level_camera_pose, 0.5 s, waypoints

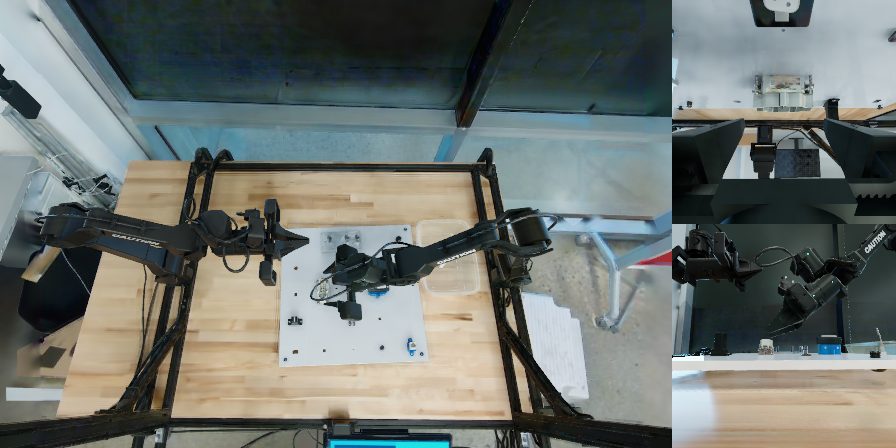R -19 934 245, -77 64 -3, 4 -1 -100, 80. Camera 1017, 0 91 42, 100 0 0
R495733311423564497504499400080

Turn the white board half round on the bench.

R491744310424565496505499400080
